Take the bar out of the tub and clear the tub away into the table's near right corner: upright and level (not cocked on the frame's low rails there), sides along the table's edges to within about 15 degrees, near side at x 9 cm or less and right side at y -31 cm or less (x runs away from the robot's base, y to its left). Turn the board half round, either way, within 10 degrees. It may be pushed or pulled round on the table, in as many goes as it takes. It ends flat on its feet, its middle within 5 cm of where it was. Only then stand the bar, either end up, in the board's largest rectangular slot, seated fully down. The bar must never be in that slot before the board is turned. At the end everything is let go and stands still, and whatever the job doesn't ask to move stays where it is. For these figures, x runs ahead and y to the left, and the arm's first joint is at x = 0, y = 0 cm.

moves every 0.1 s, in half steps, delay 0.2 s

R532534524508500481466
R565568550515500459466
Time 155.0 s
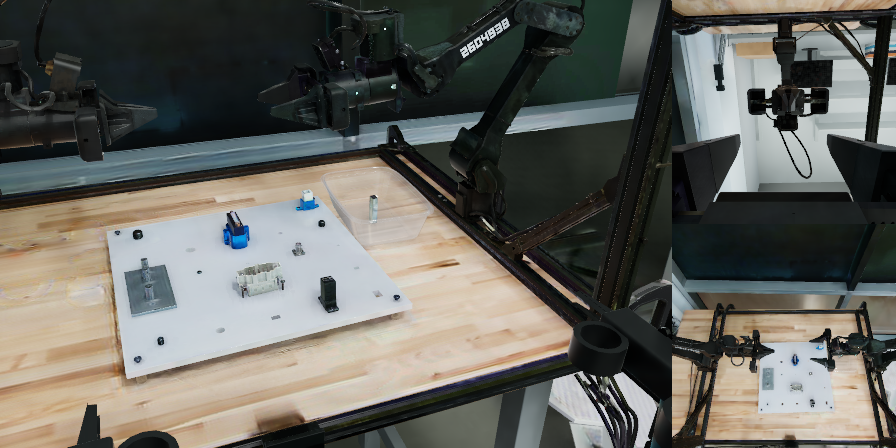C528 R471565470406508466534499406080

R582588561519500450477
R584590561519500450495
R583584563518502452500
R583584563517502449500
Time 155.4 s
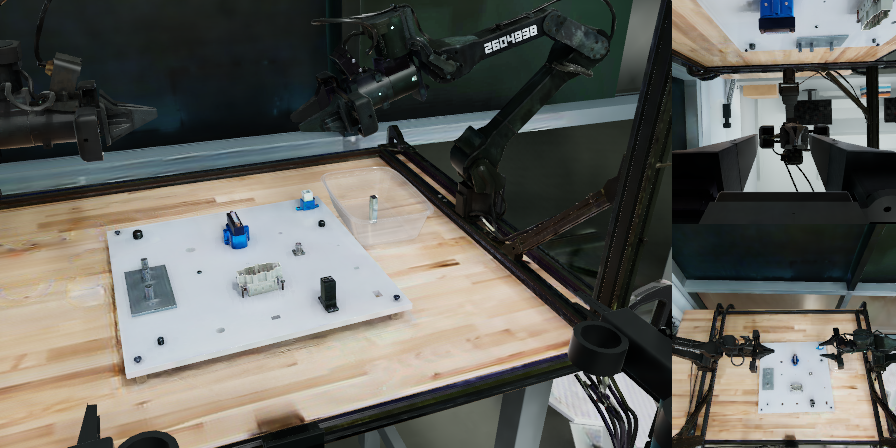C528 R486579481413538469534500406046

R583582560518500452500
R581582559518500452500
R573582553517500456500
R563578547515500459500
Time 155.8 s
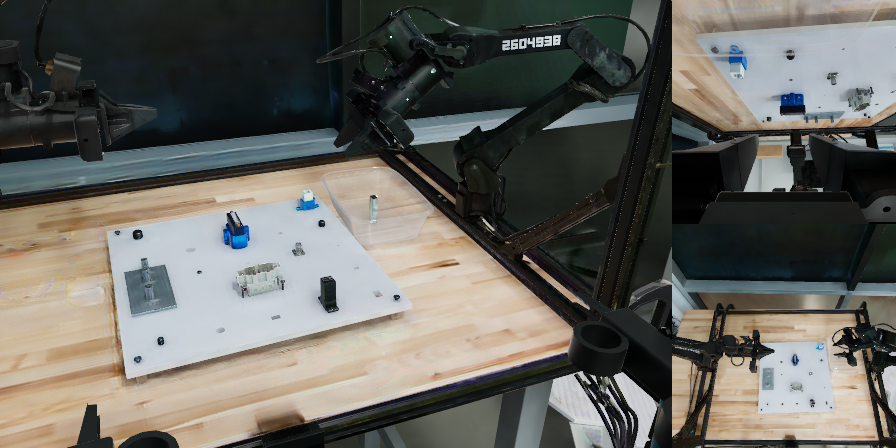C528 R503595493432569475533499406046

R547574531510500471500
R532566521508500481500
R516540508502500489500
R505514503
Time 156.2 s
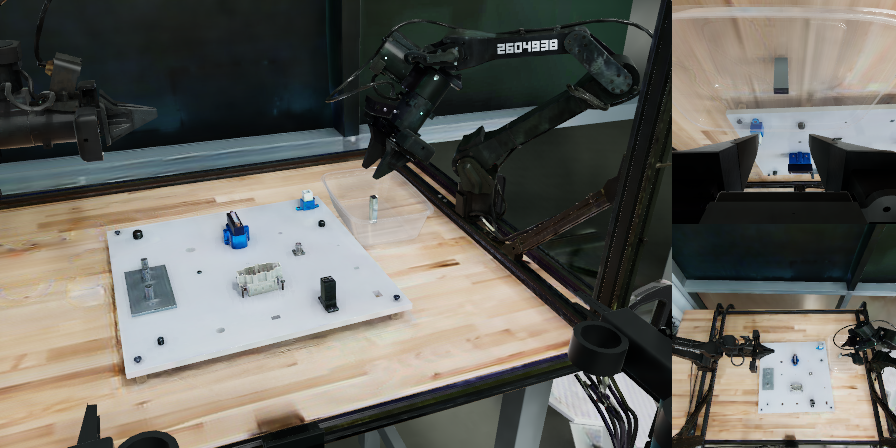C528 R514608500446582481533500406046

hold
hold
R500530500
R500560500
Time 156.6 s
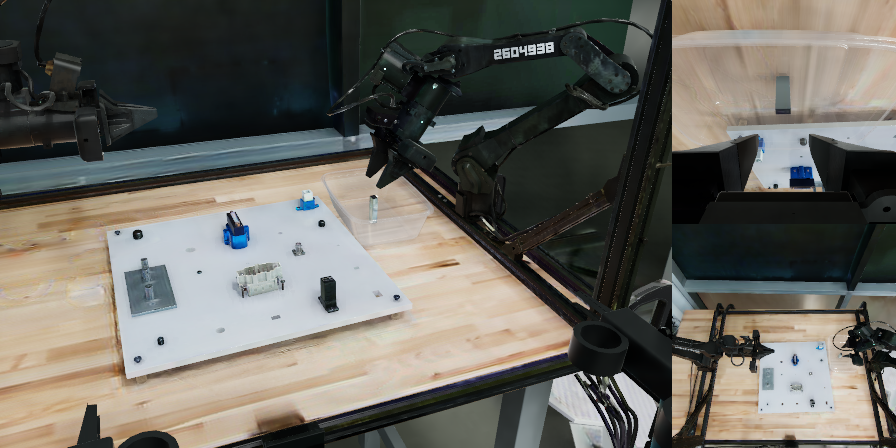C528 R514610500448583481534500406046

R503568499
R503556499
R500532500
R500510500
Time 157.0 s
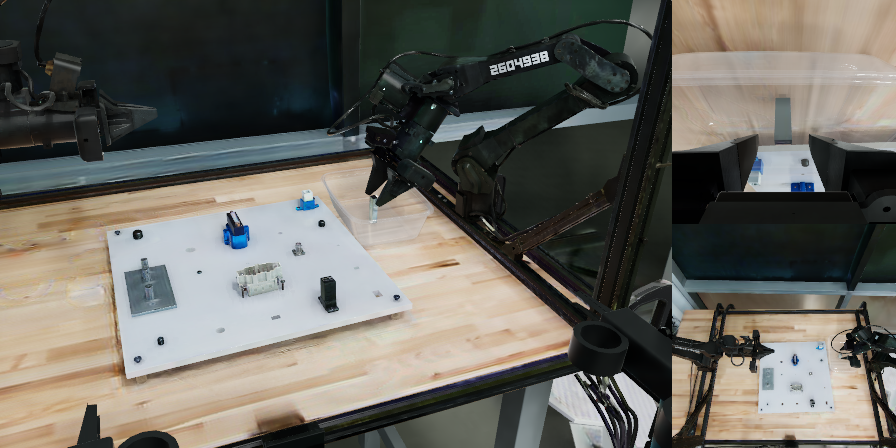C528 R514621500447583481534500406046

hold
hold
hold
hold
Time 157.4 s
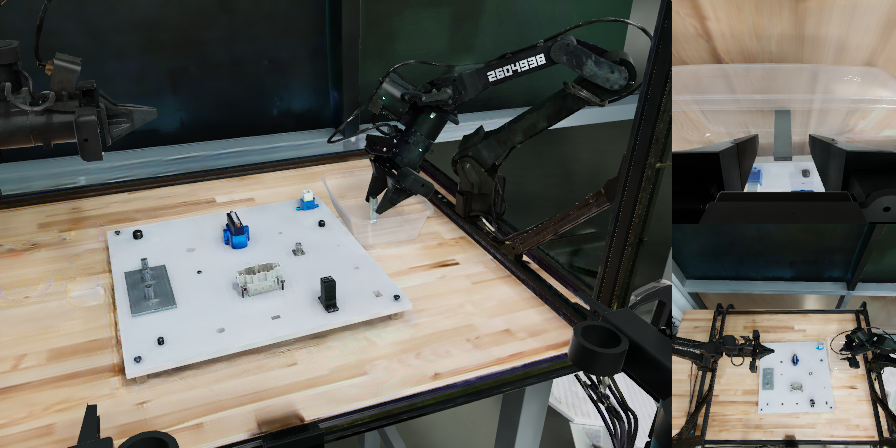C528 R514622500448583481534500406046

R500502500500500500460
R500502500500500500460
R500502500500500500466
R500500500500500500485
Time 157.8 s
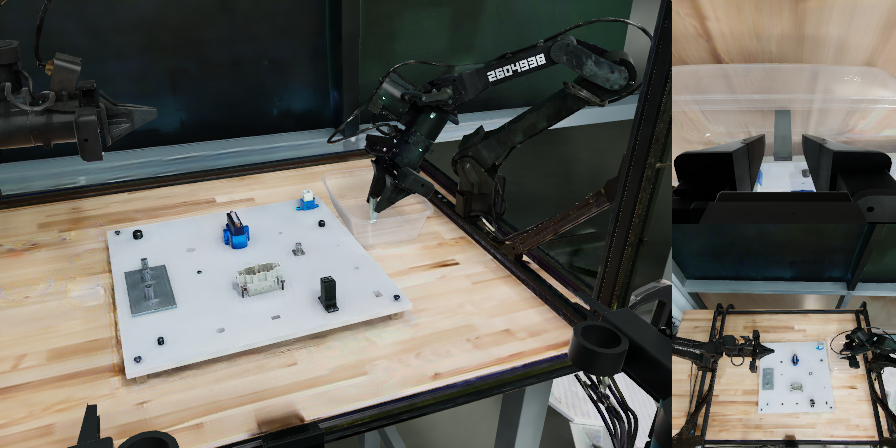C528 R514622500447583481534500406016

R500500500500500500484
R500500500500500500484
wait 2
R497468501
R496436502
R482414505
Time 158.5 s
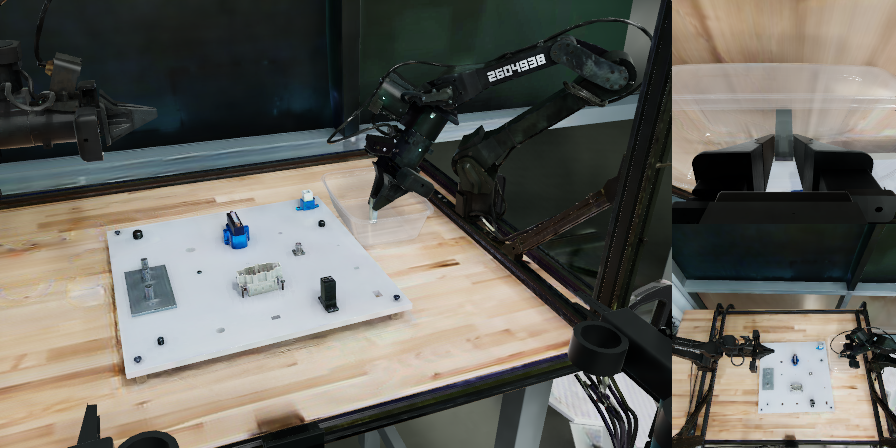C528 R514621500448583481534499406016

R475412505
R446430510500504500490
R421450517500508500490
R394476523500510500490
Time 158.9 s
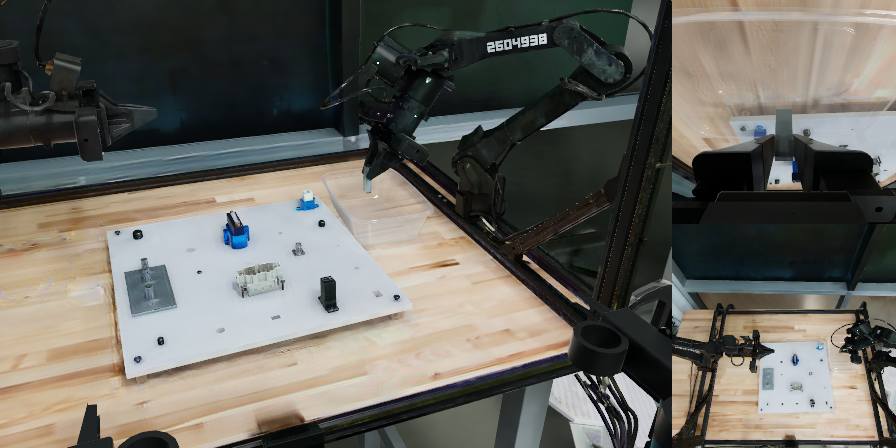C528 R509604501448583481533499406016

R377492529500512500490
R367500527500512500490
R366500528502512501490
R365500530502512501490
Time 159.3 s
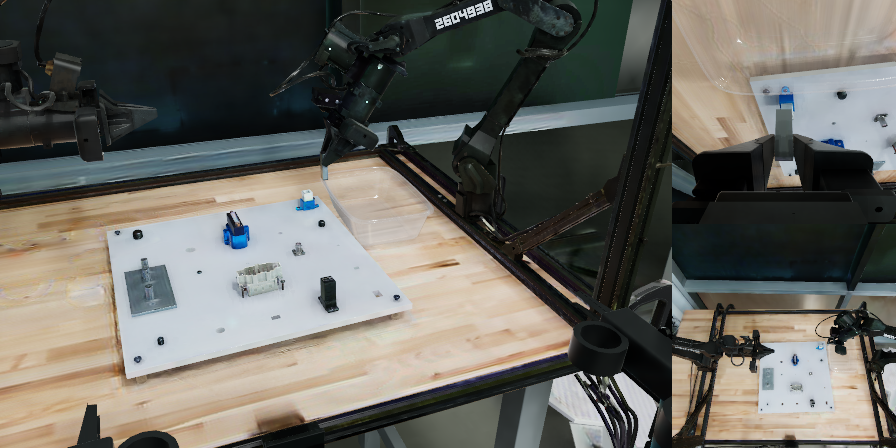C528 R485603507449585485525498403016

R367502530500512500490
R366502528500512500490
R366502528499512502490
R367502530499512502490
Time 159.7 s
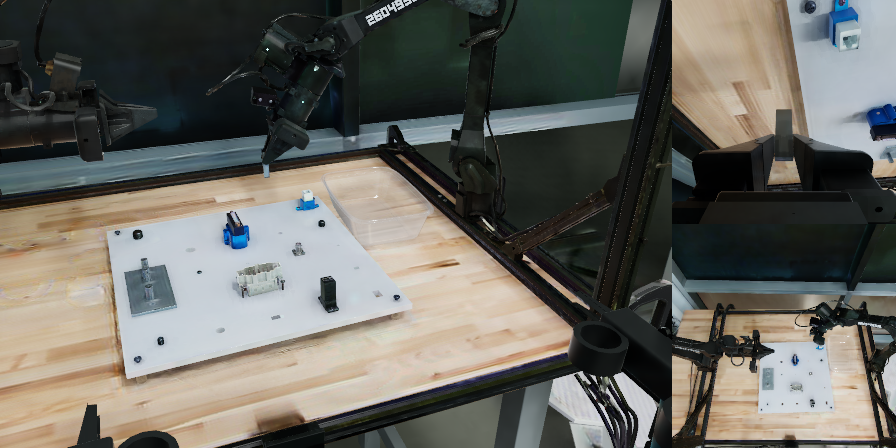C528 R458604512448585490518499402016

R369504528500510500490
R377512526500508500490
R388524524500508500490
R410538520
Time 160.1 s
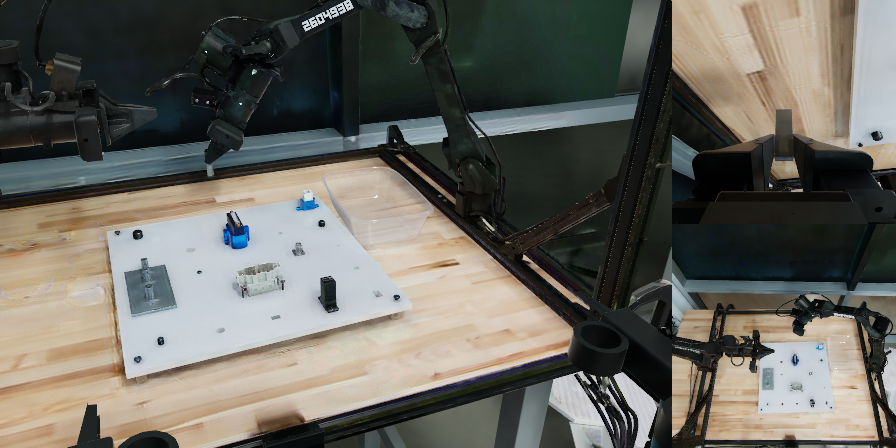C528 R432607518448585493511499401016

R428544515
R455548511
R474548507
R489528505
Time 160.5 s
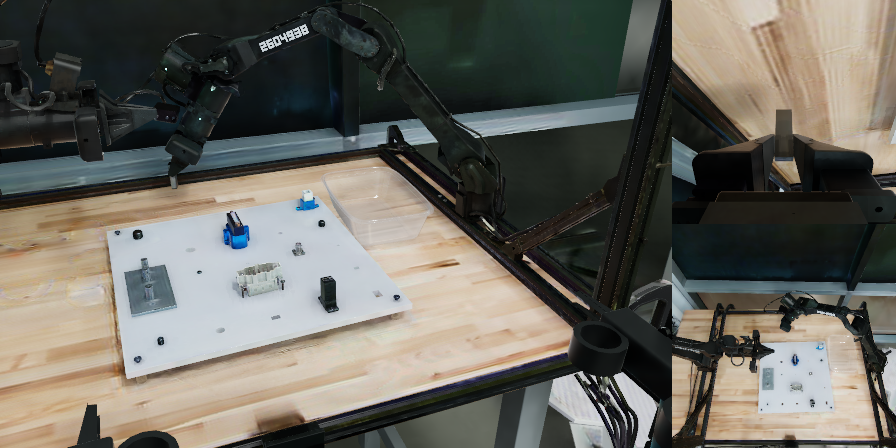C528 R417616521448585495508499400016

R497506501
hold
hold
hold
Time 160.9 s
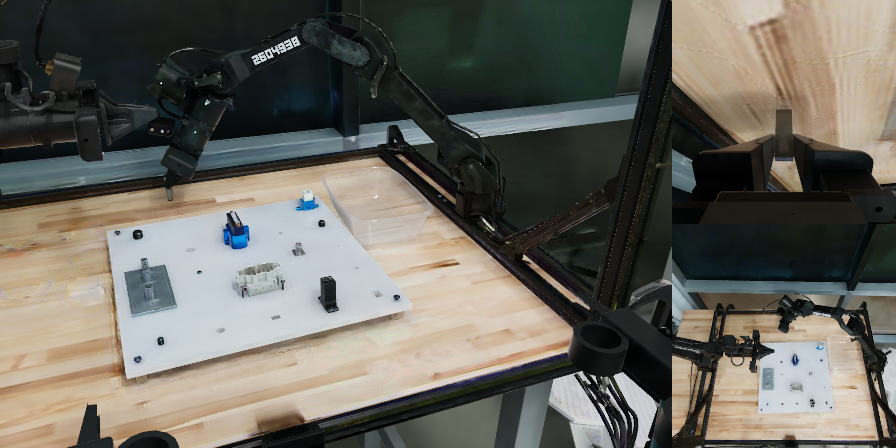C528 R416620521448585495508499400016

hold
R499506502501500503490
R500510500501500506490
R502512501501500506490
R502508501
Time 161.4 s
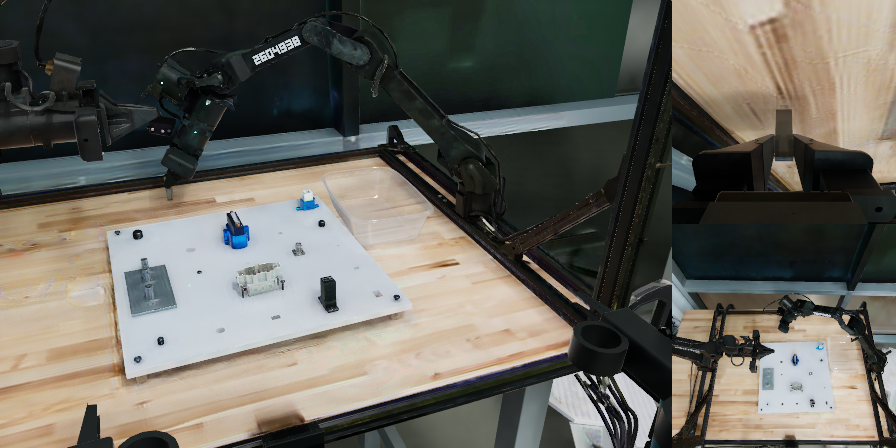C528 R416621521447584495508499400016

R499506502
R500510500499500502490
R500508500
R500504500
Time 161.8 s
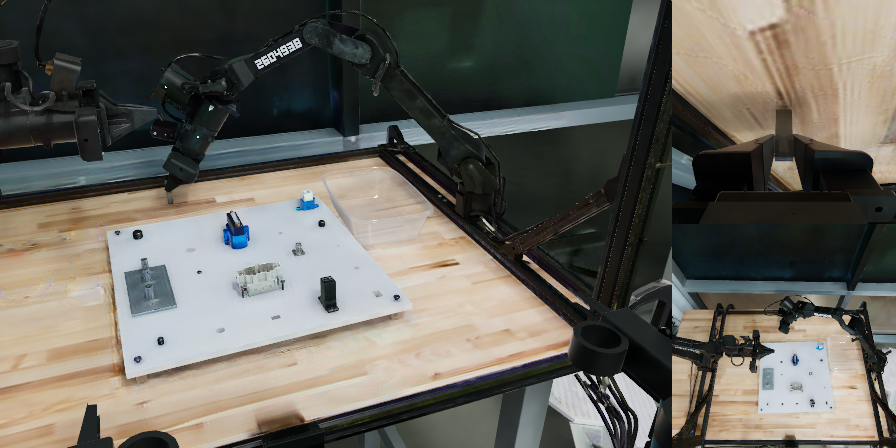C528 R416622522445583495508499400016

hold
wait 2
R500502500500500500530
R500500500500500500530
R502502501500500500525
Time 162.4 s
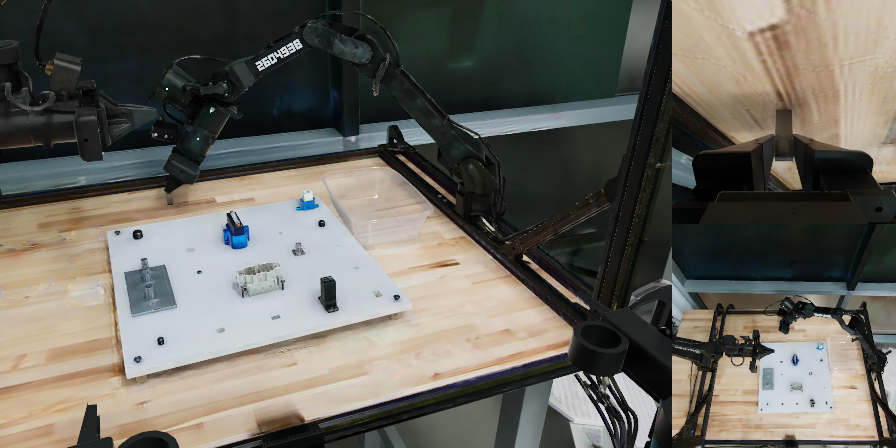C528 R416623522445583495508499400020

R501502498500500500507
hold
hold
hold
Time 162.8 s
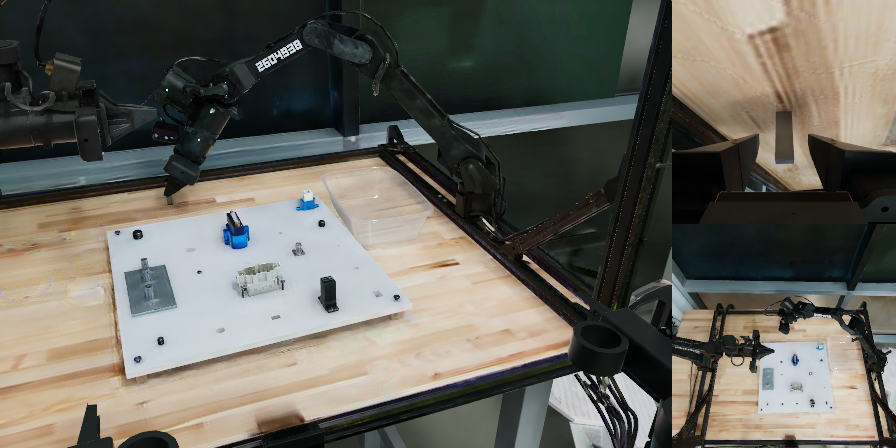C528 R416623521445583495508499400045

R522476503
R544452503
R566438505
R576438505
R595452505503496492500
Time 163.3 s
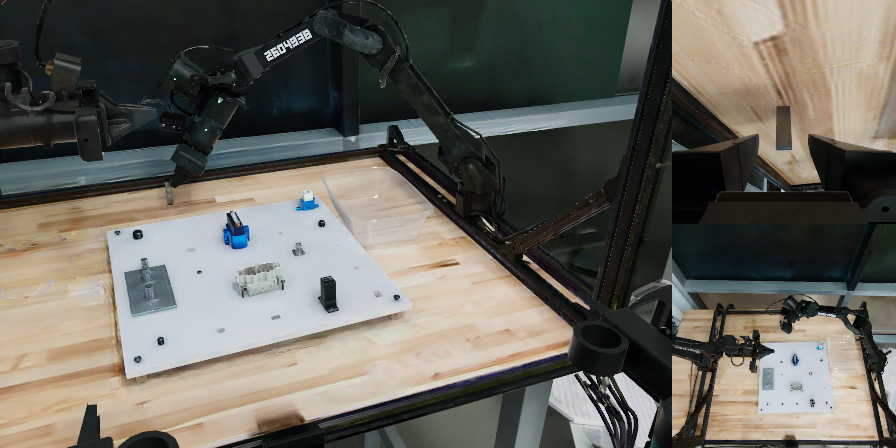C528 R423615522444583495508499400045

R605462505502494487500
R617484508504490479500
R623498510506488473500
R627508508507486468500
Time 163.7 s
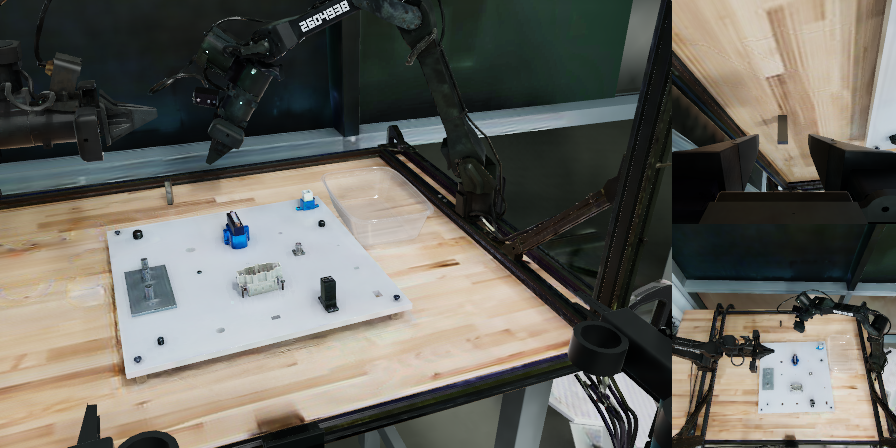C528 R443606523451587494511499401045

R627510508505486467500
R629510509505486467500
R629510509508486467500
R629510509508486467500
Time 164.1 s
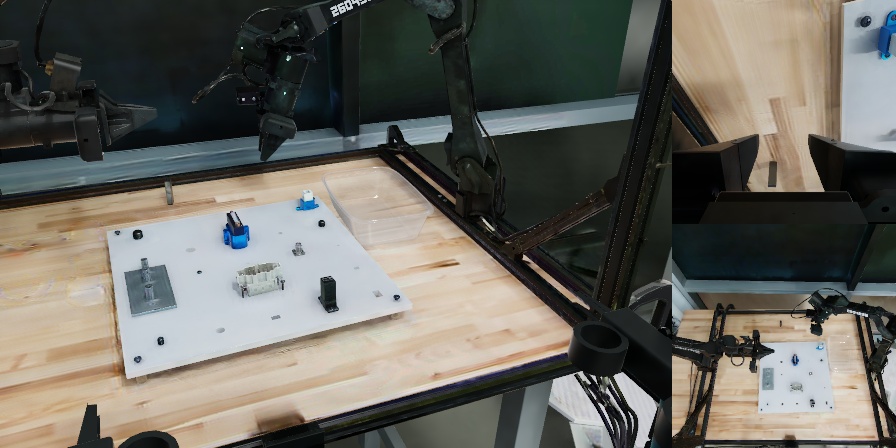C528 R469606524472596492522499402045

R626510509507486468500
R617514508504488472500
R605518508505490474500
R586524504506494480500
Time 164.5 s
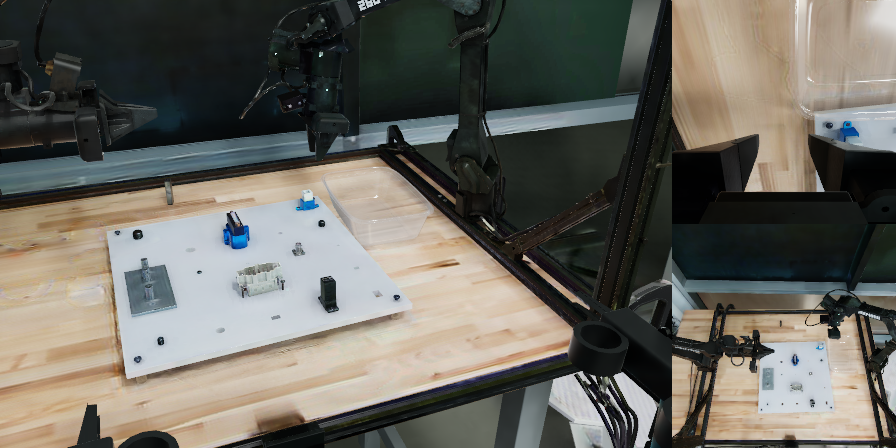C528 R494607526493600494531497405045

R570530503506498484500
R537518503503500492500
R511506502
hold
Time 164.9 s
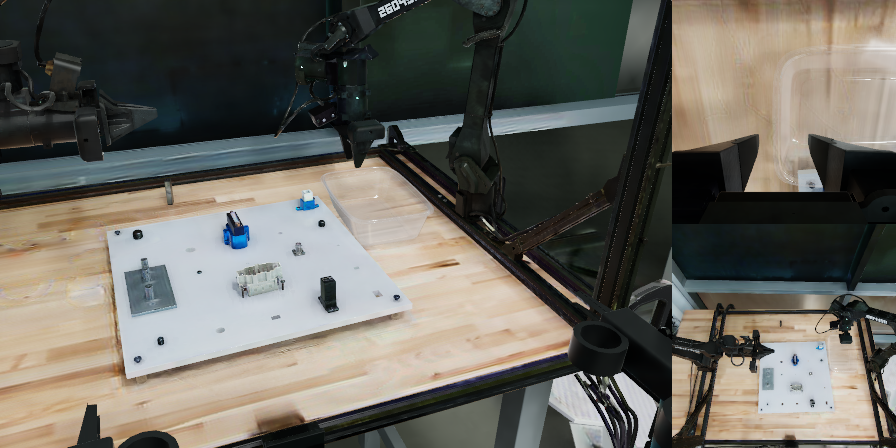C528 R508612526504600497533496406045

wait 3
R502526501
R502552501
R502560501501502498500
R502552501
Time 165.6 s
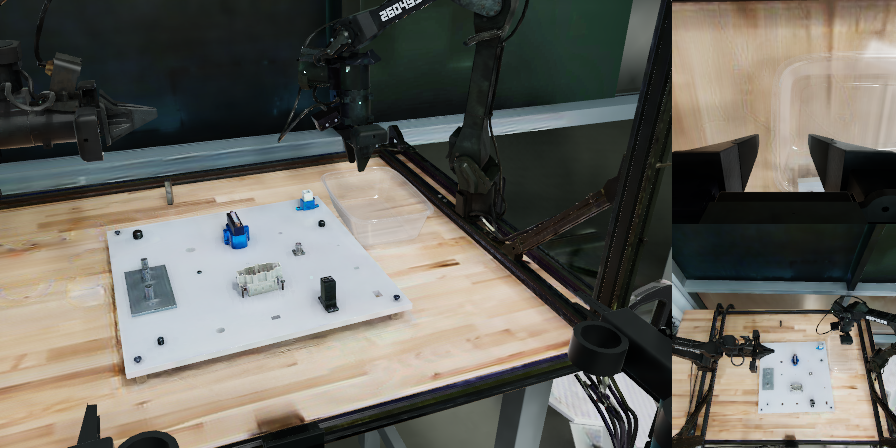C528 R508616527504600498533496406045

R502528501
R502510501
hold
hold
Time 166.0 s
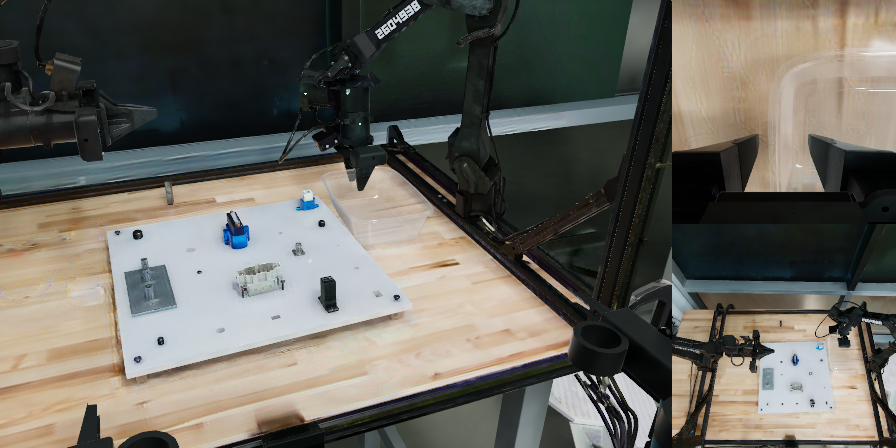C528 R508623527504600498533497405045

hold
hold
R500502500498500499460
R498500499499500502460
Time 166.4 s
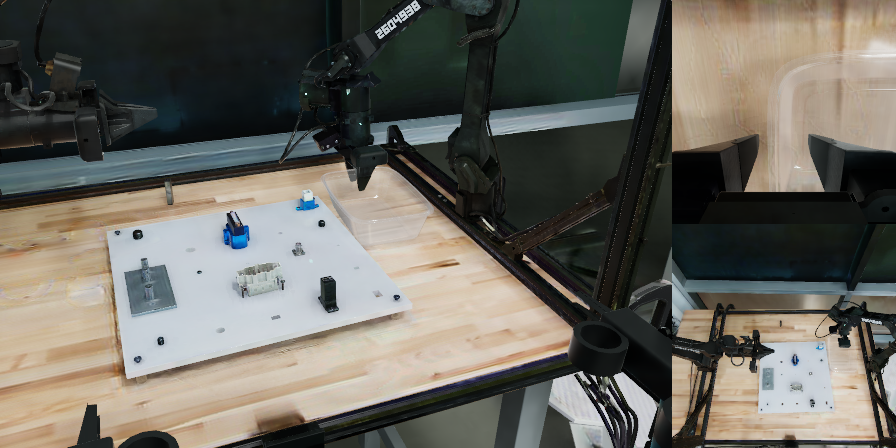C528 R508623526504600498532496405045

R500500500500500500467
R500500500500500500487
R500500500500500500487
R502500501500500500487
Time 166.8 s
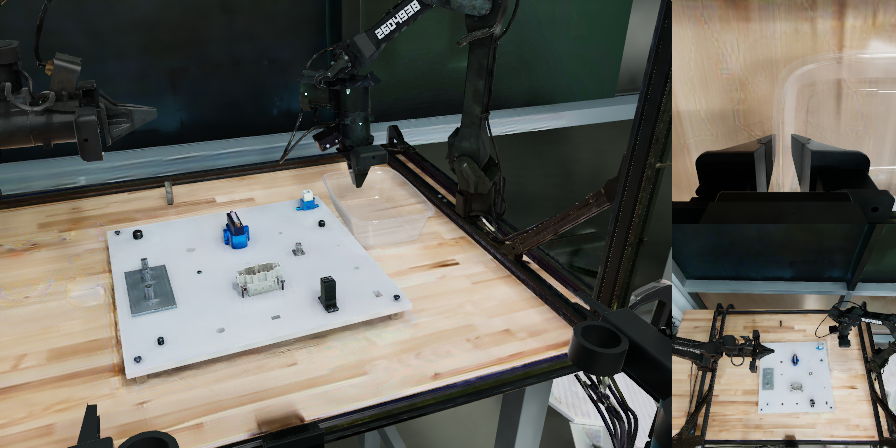C528 R508623526504600497532496406013

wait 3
R502498526
R503498553
R496496582
R489498596502498501490
R482498606502496501490
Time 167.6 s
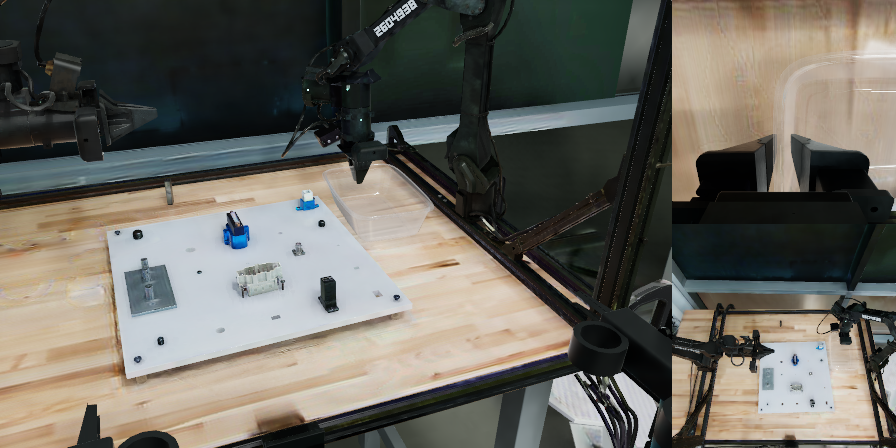C528 R509623534504600495532494405012

R484500607
R483498604
R483500597502496501490
R487502580
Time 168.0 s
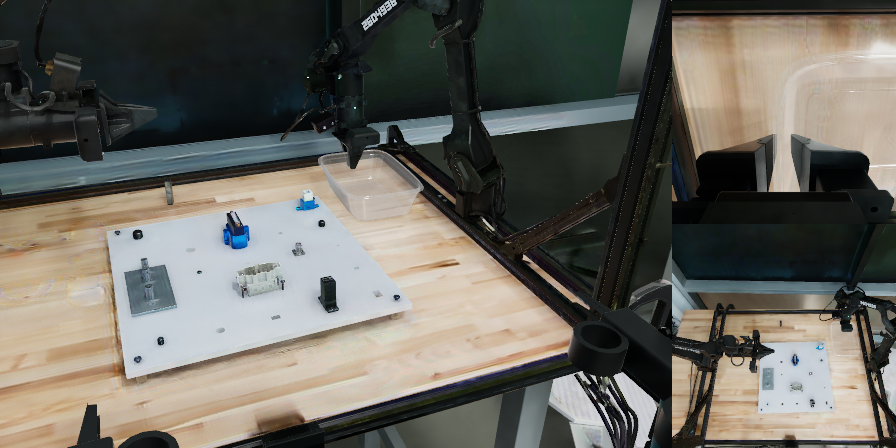C528 R505623555504600495534494406012

R491504568
R495504540
R498504513
R501504503
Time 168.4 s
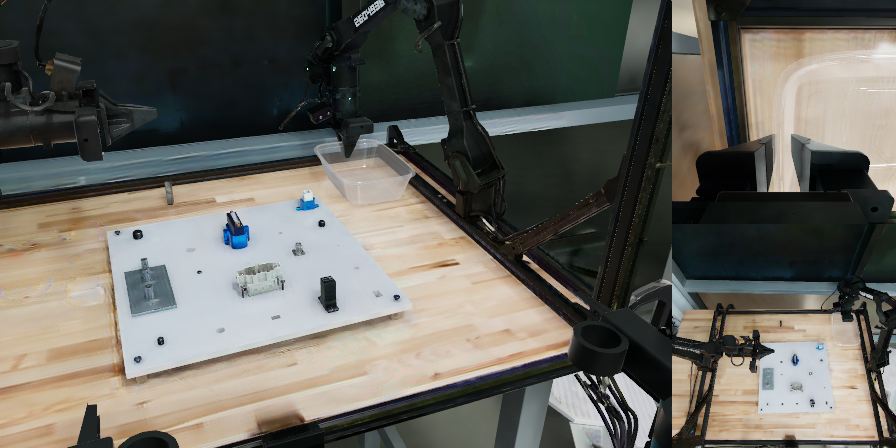C528 R503623568502600495535494407012

R500504500
R502504501
R501504503
R499504502
hold
R501504503
R501504503
hold
R502504501
hold
R502504501499500497540
R499504502501500498540
R501504503501500498540
R500500500500500500533
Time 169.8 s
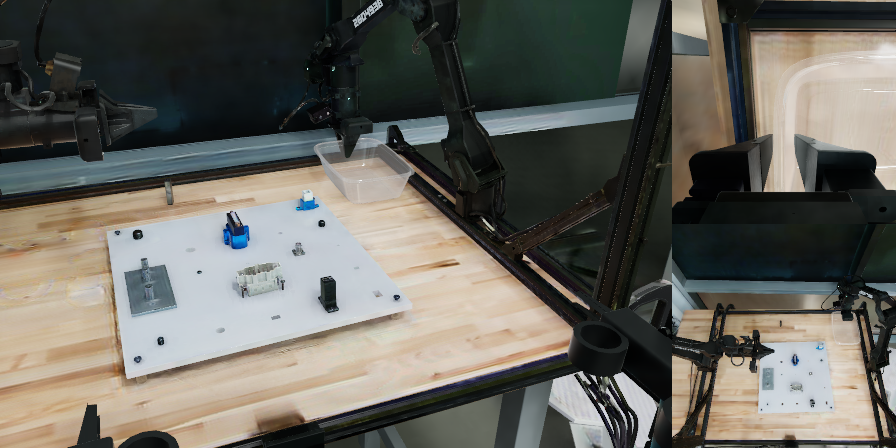C528 R504624569504600496535495407039

R500500500500500500519
R500498500500500500509
hold
hold
